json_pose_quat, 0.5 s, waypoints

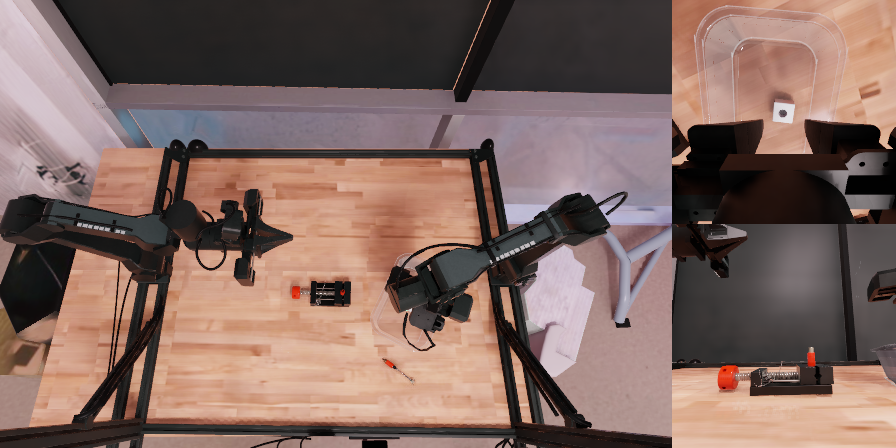R 238 82 75, 0 -2 -100, -92 39 0, 45. Camera 468 303 1025, -3 -40 -92, -100 0 3
{"arm": {"position": [0.238, 0.082, 0.075], "rotation": [0.007, 0.553, -0.833, 0.006], "gripper": 0.045}}

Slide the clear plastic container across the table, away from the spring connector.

{"arm": {"position": [0.238, 0.082, 0.019], "rotation": [0.008, 0.534, -0.845, -0.001]}}
